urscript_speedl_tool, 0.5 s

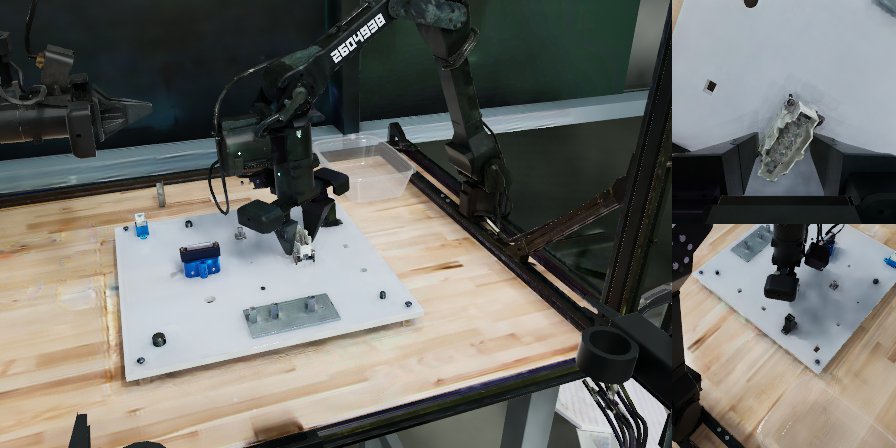R -56 473 835, 3 100 1, -65 3 -76, 42. Camera 522, 0 47 88, 100 0 0

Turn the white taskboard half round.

speedl(in_tool([-0.051, -0.019, -0.003, 0.00, 0.00, -0.71]), a=5)
rq_move(255)
